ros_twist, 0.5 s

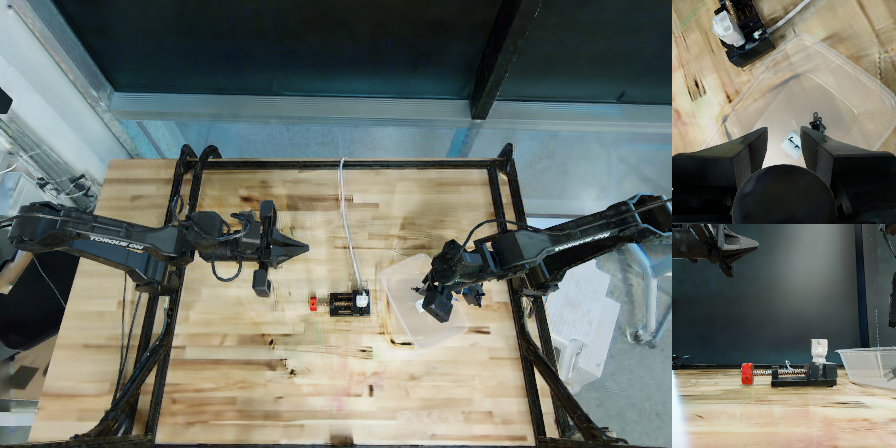R 277 35 117, 49 -1 -87, -42 -88 -22, 27. Camera 469 304 1018, 1 -43 -90, -100 -1 -1

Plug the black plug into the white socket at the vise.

twist: {linear: {x: -0.042, y: -0.011, z: -0.028}, angular: {x: -0.15, y: 0.12, z: 0.13}}
gripper: {position: 0.028}
